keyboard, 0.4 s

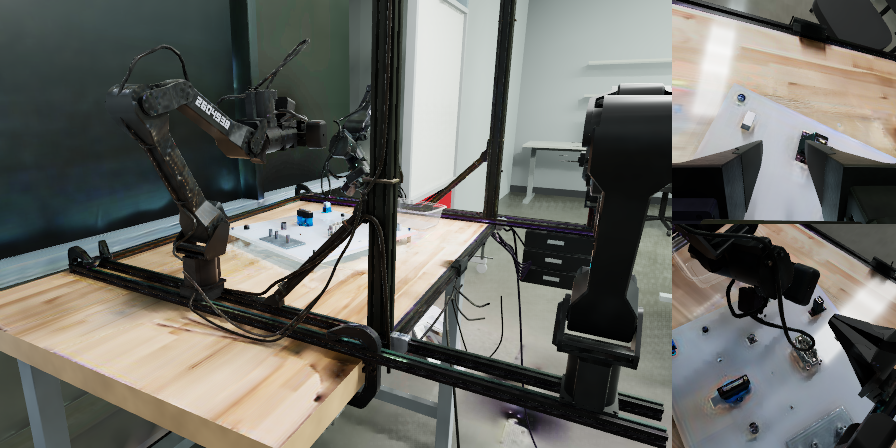R 126 266 1227, 44 73 -52, -45 -32 -83, 33. Camera 375, 0 26 97, 100 0 0

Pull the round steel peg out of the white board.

> a82 r8 w4 k16 q27 j21
